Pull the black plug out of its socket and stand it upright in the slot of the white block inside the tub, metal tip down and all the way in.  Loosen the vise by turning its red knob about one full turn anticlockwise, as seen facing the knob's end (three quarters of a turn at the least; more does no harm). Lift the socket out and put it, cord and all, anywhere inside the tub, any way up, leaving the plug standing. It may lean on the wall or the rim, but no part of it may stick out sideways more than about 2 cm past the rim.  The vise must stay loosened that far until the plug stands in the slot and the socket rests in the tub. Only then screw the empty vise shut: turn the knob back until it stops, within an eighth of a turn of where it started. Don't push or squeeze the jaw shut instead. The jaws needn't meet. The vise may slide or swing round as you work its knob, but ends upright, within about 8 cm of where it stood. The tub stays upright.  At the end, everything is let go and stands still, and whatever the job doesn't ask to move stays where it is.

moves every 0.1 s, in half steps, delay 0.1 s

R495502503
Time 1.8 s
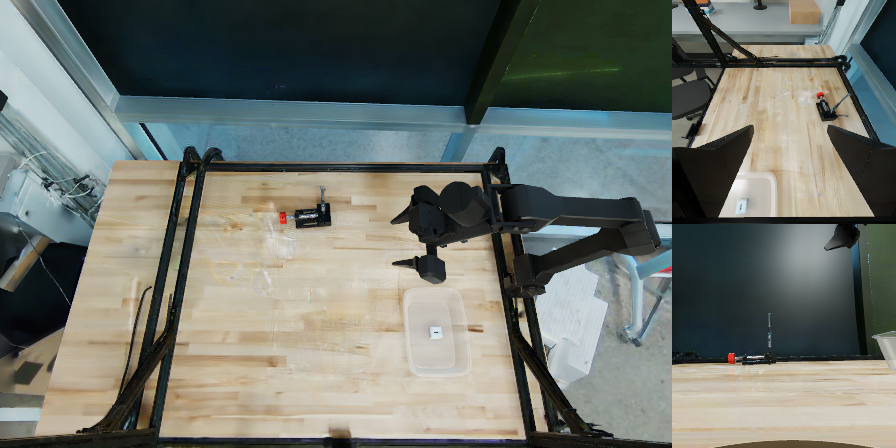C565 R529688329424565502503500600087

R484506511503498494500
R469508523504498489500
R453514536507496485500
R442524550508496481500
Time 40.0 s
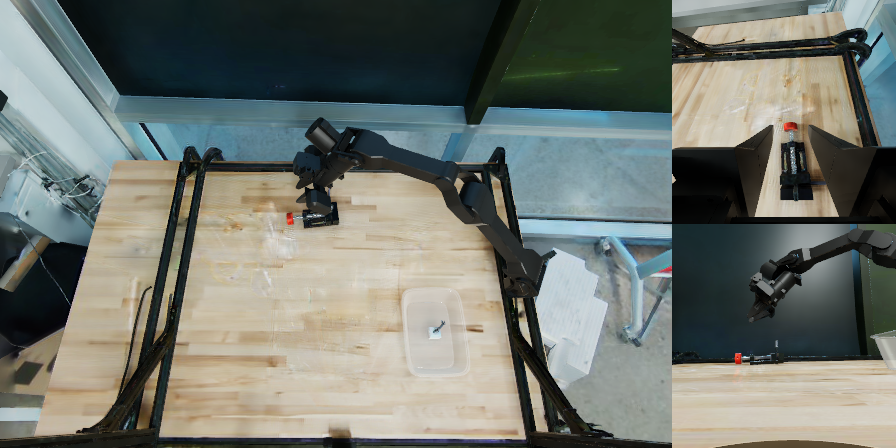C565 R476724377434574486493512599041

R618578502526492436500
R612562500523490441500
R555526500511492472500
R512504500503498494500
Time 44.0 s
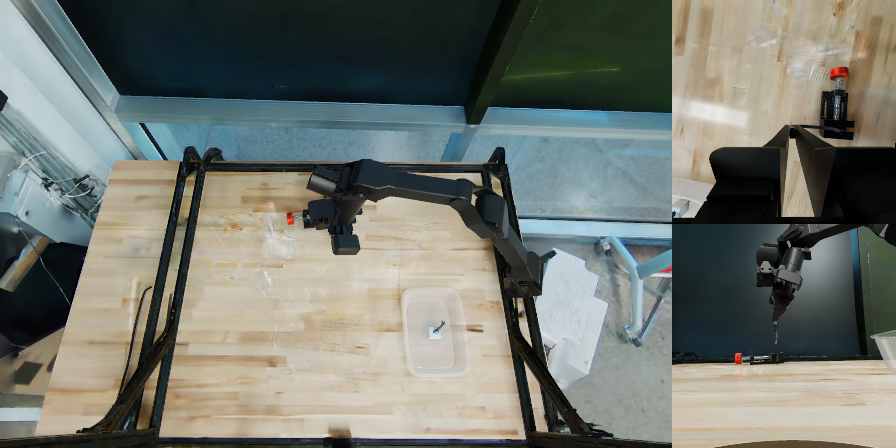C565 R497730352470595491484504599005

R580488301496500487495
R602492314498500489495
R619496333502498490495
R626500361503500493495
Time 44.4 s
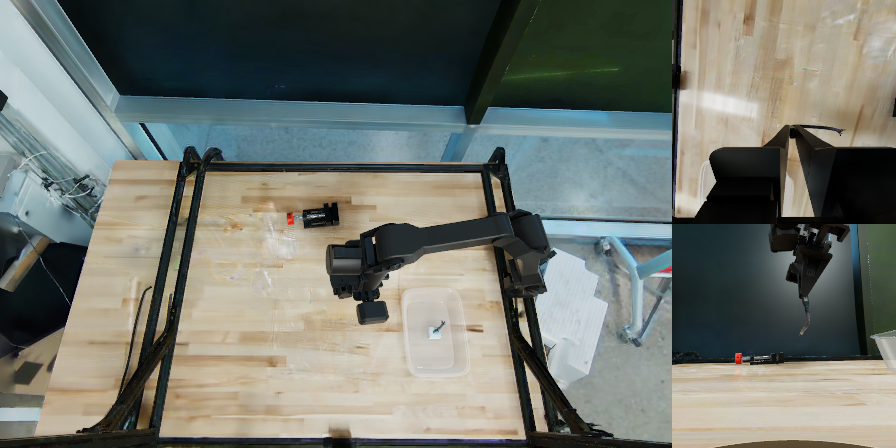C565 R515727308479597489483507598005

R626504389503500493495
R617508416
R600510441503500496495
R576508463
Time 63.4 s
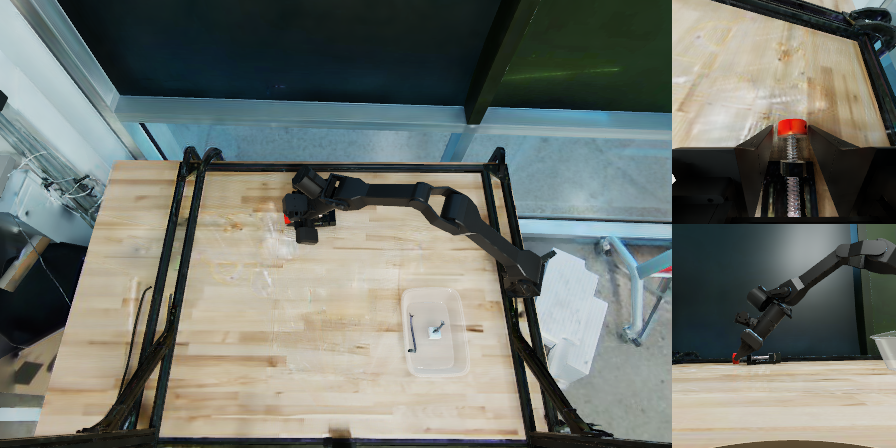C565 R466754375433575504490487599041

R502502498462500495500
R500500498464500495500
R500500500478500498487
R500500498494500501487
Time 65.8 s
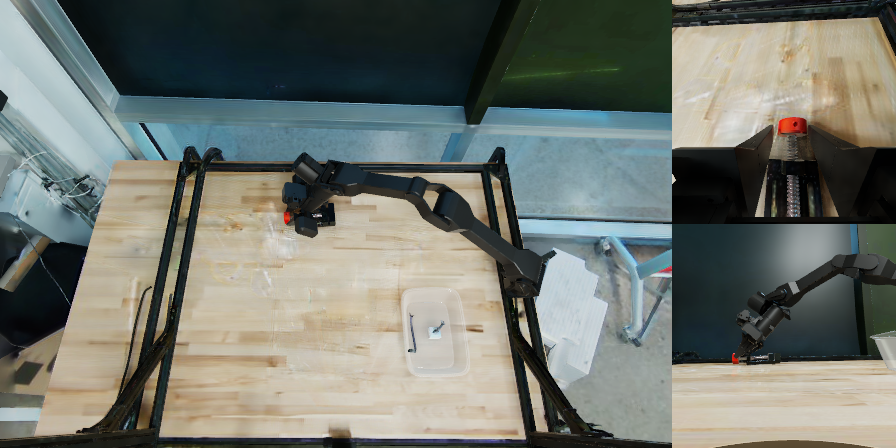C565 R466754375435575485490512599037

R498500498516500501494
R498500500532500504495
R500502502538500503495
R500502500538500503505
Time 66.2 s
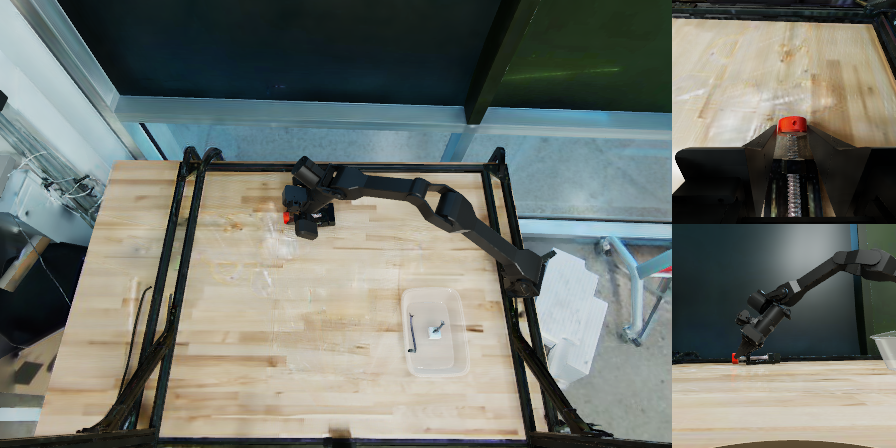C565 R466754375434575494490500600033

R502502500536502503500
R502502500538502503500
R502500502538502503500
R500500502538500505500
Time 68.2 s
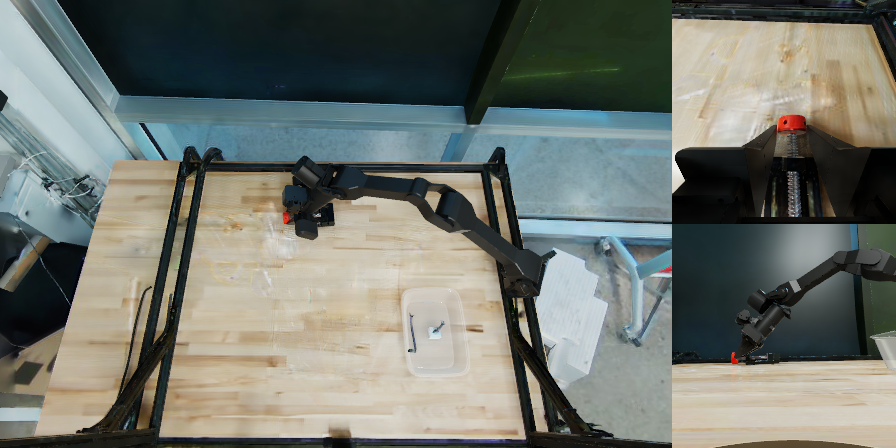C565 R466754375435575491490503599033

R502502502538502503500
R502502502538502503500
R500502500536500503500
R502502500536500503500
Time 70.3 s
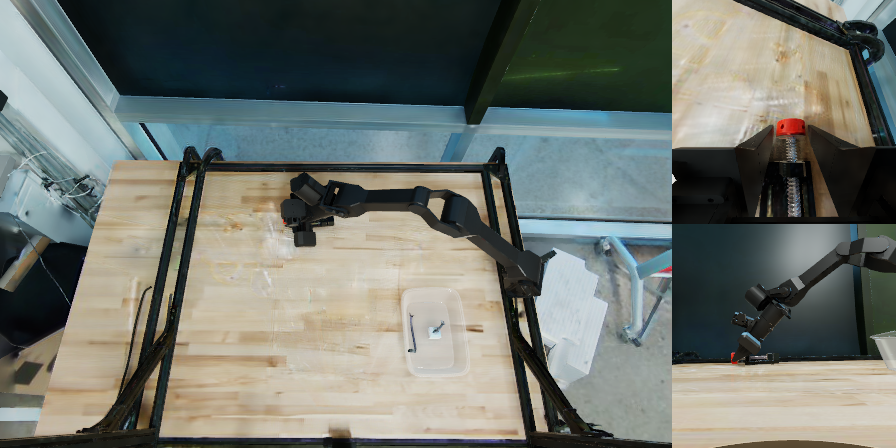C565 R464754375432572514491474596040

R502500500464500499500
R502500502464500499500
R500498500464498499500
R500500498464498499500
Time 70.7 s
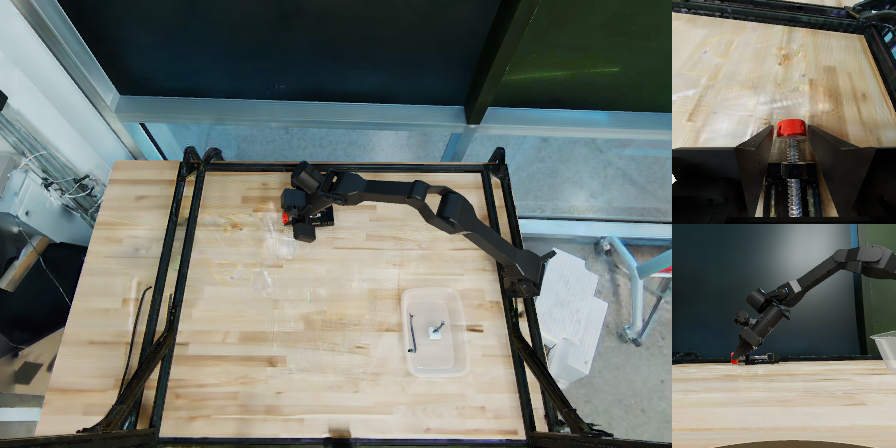C565 R464754375432573495491499600040

R500500500478500500487
R500500500494500501487
R500502498516500501494
R500502498530500502495
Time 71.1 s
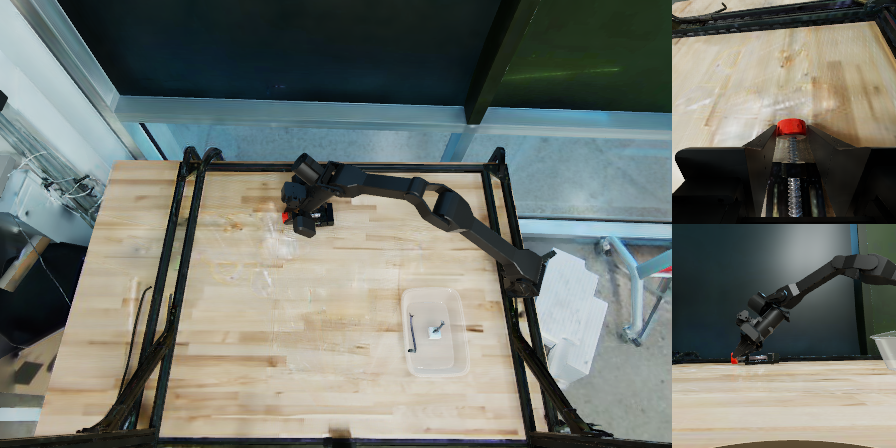C565 R465754375432572485492512599033

R500504498536500503495
R500502500538502503505
R500502500538502503500
R500502500536500503500
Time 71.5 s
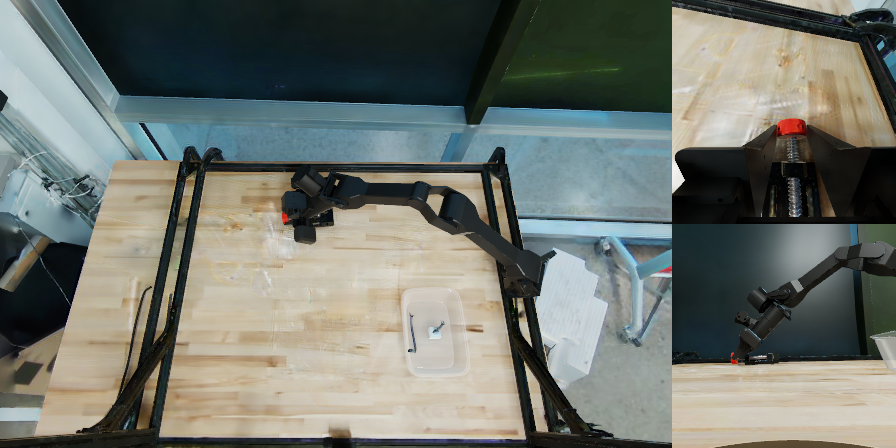C565 R464754375431572505492486599033

R502502502536500503500
R502502502536502503500
R502502500522502500514
R502502500506500499509
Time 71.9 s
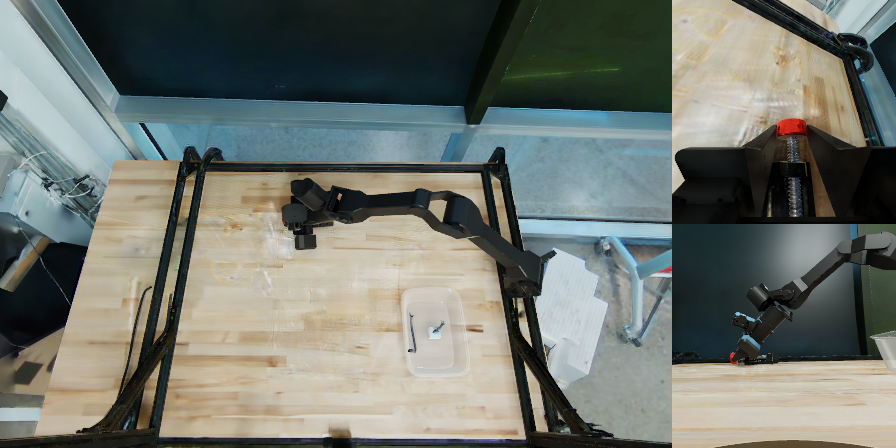C565 R464754375429567522492462592035

R502502500484498499500
R500500500470500496500
R500498500464500497500
R500500498464500497500
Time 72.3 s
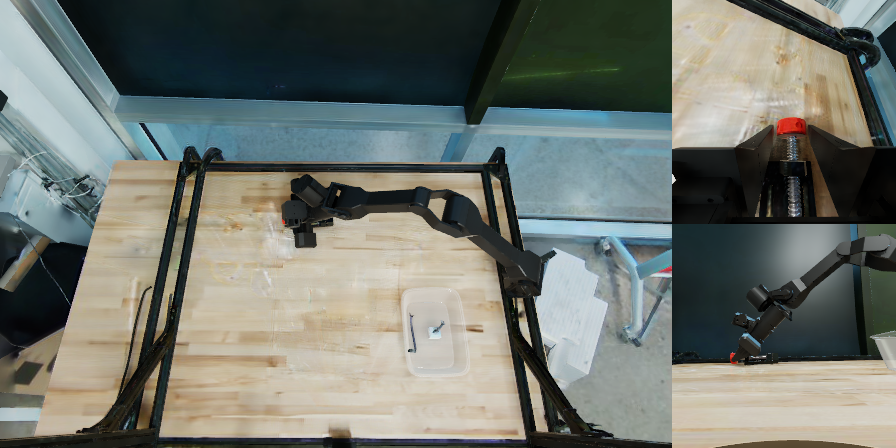C565 R464754375430570514492473596040

R500502498462498497500
R500498500462498497500
R502500500462500495500
R500500498464500495500
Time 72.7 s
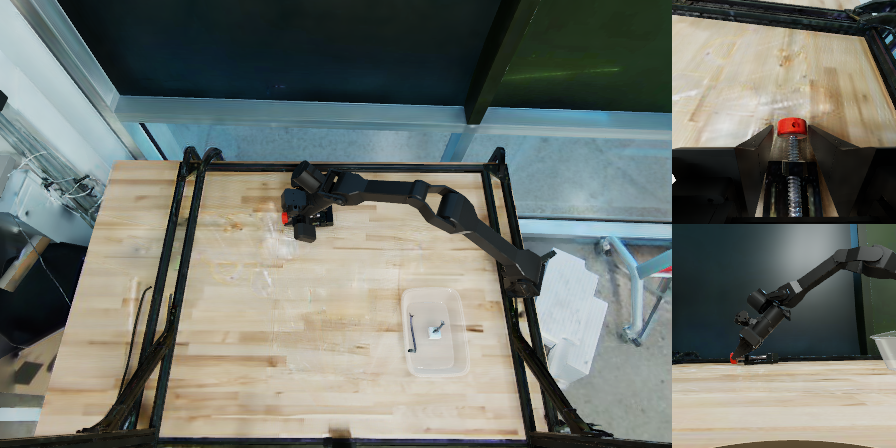C565 R464754375432573495491499600040

R500502498480500498487
R500502500494500501487
R500504500516500501494
R502502500530500502495
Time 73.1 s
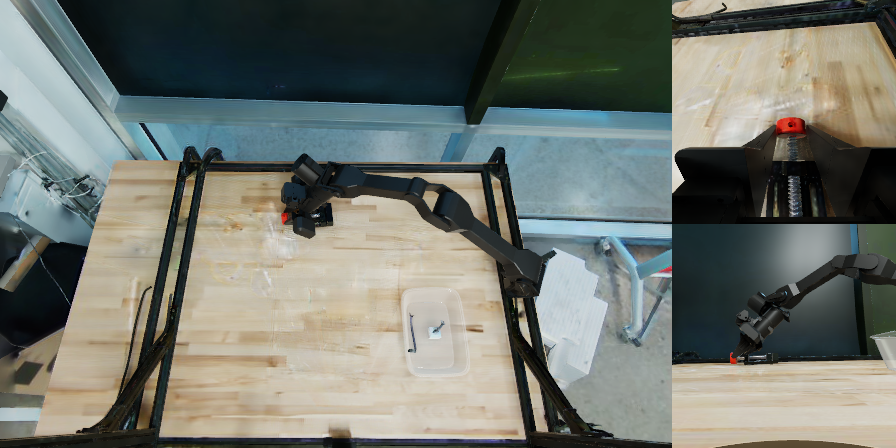C565 R464754374432572486492511599033

R502502502524500500495
R500502500508500499505
hold
hold
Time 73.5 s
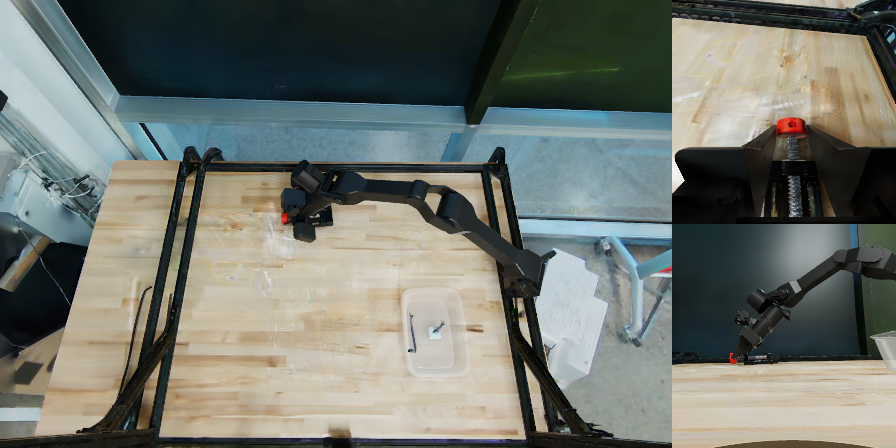C565 R464754374432573496491498600033

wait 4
R502500502508500501500
R500502500518500501500
R500504498522500502500
R500500500524500502500
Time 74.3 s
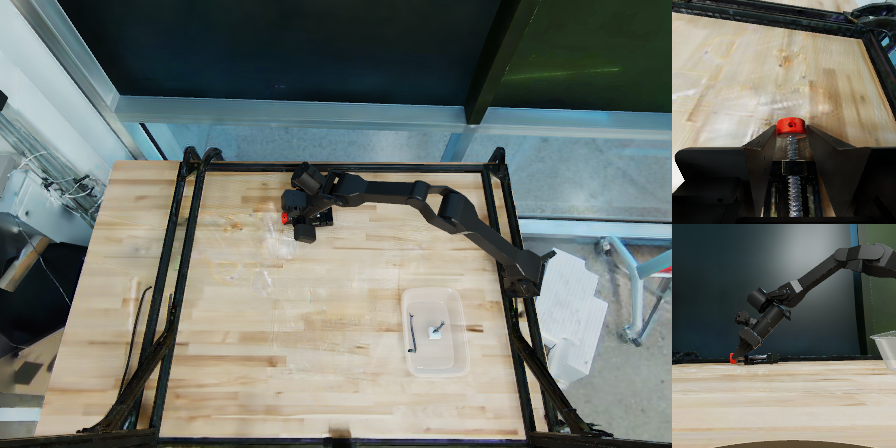C565 R464754375431572501491491599033

R502500502522500502500
R500500500522500502500
R500500500522500502500
R500502500522502500500
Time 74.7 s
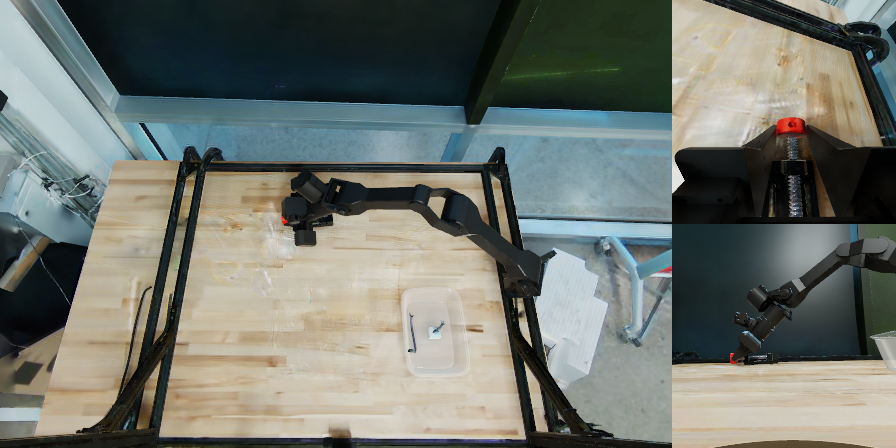C565 R464754374430571510491478597033

R500500500522500500500
R502504500522500500500
R500500500500500500500
R500500500500500500500
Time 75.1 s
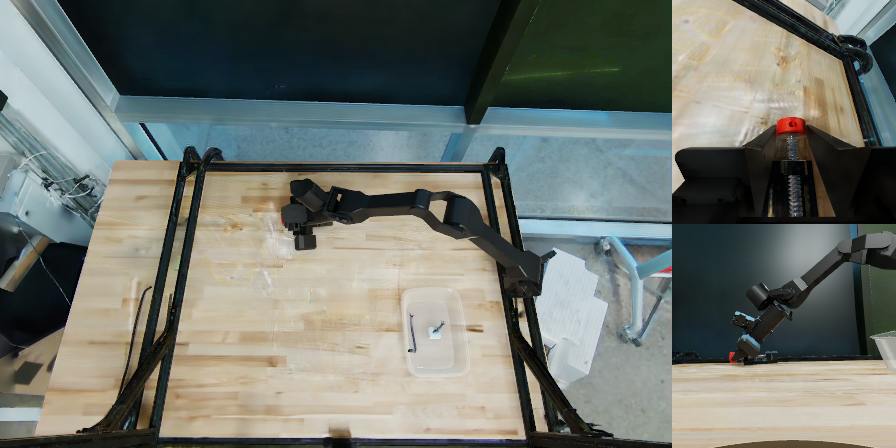C565 R464754374429568520491463593033

hold
hold
hold
hold
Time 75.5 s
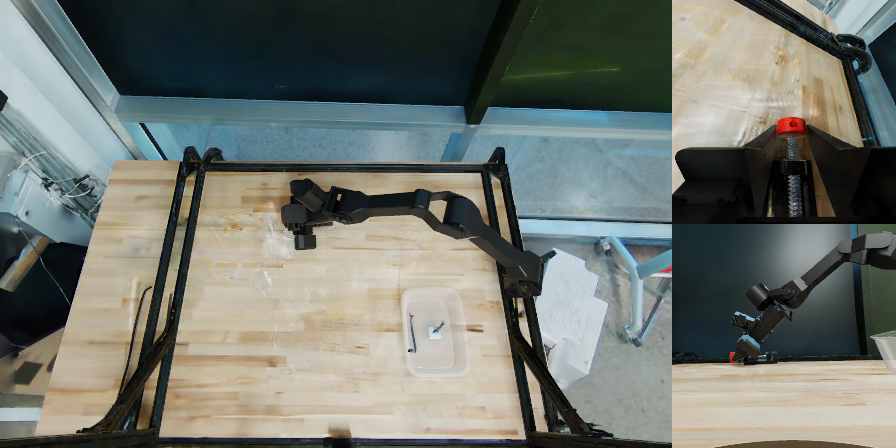C565 R464754375429568521492462592033

hold
R500502498500500500514
R500500500500500500509
R504494499
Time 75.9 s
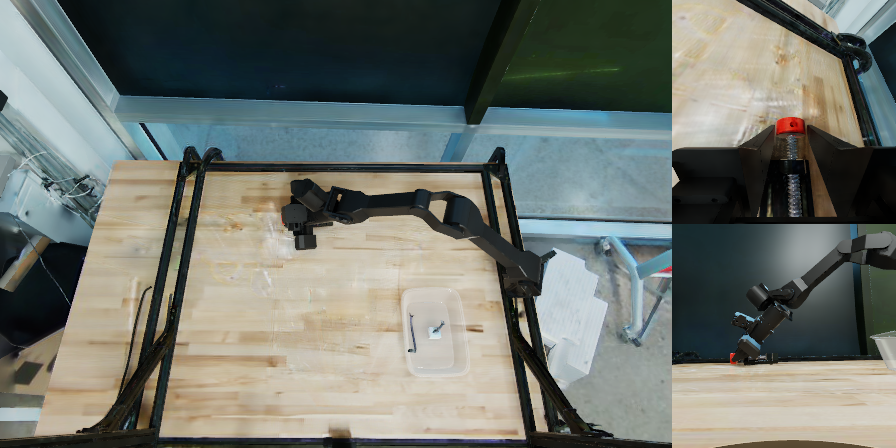C565 R464754375430568521492463592042

R509488498
R520460493500500500518
R524434490500500500516
R530402491500500502507
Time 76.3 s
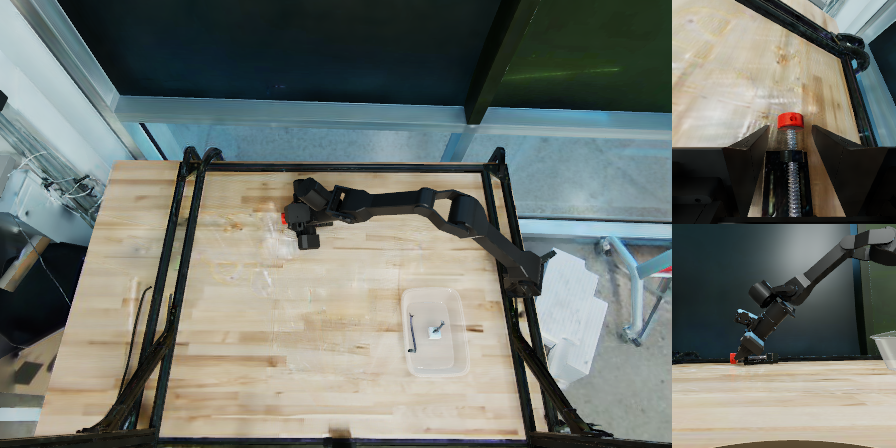C565 R467752374430569521491463592050

R532388490
R519428495
R506474499
hold
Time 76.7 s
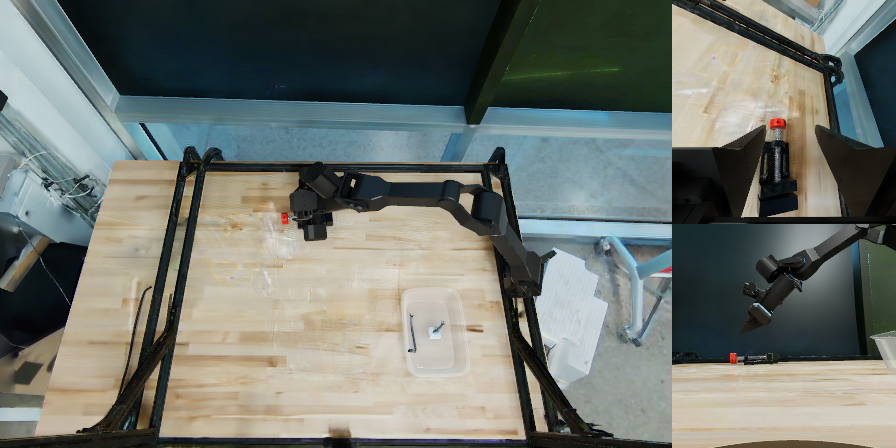C565 R472733372429568521492463592058

hold
hold
R498496500
hold
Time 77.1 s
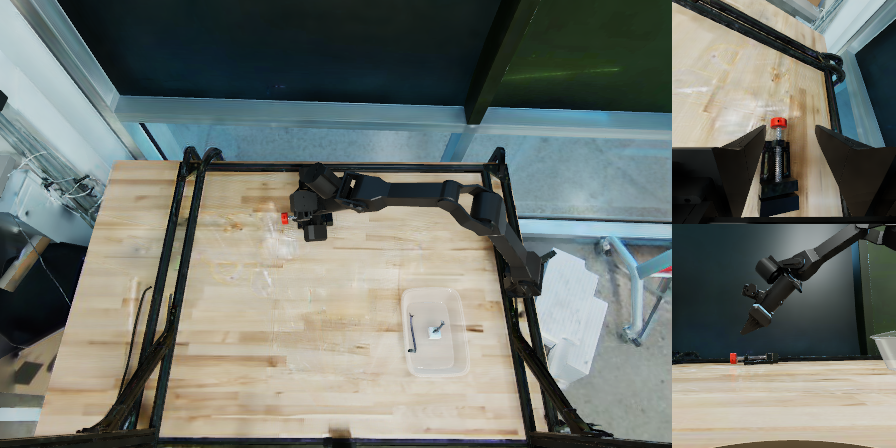C565 R472734372430568521491463592058

hold
hold
hold
hold
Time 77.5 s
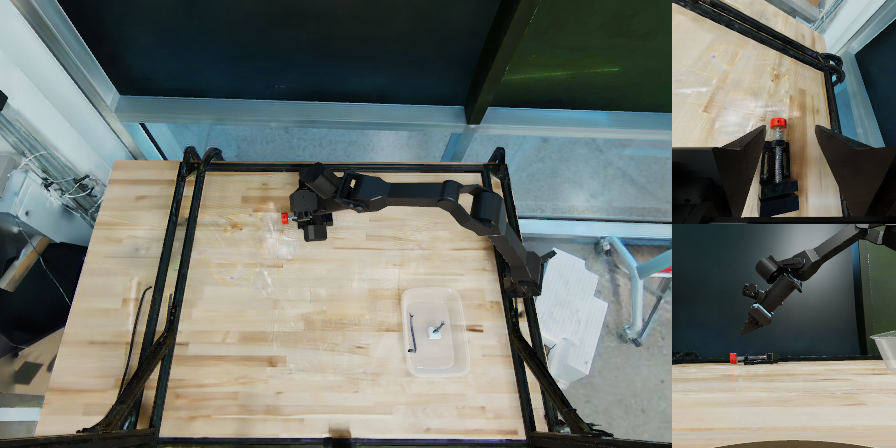C565 R472733372430568521491463592058

hold
hold
hold
hold
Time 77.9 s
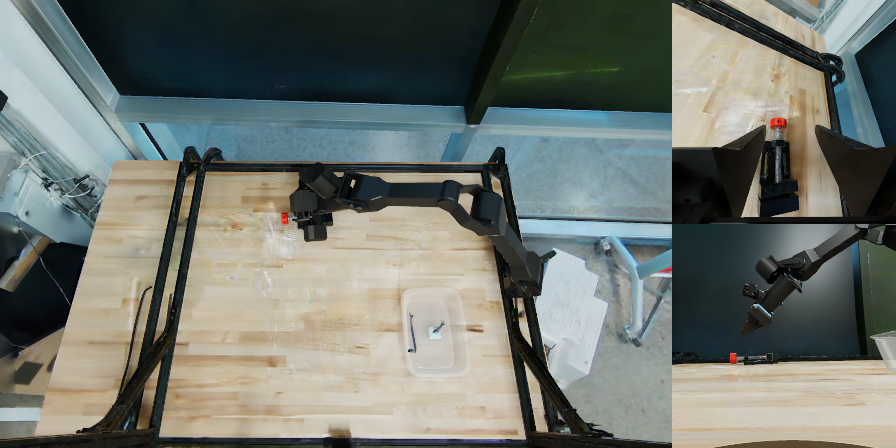C565 R472733372430568521491463592058

hold
hold
hold
hold
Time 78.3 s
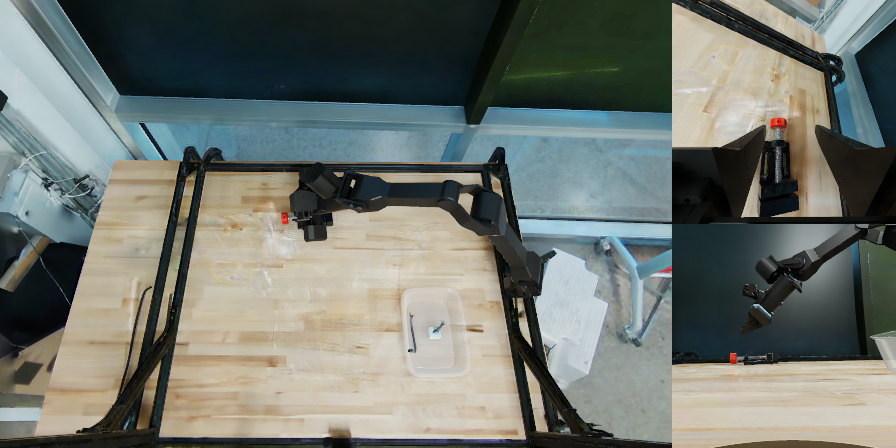C565 R472733372430568521491463592058

done
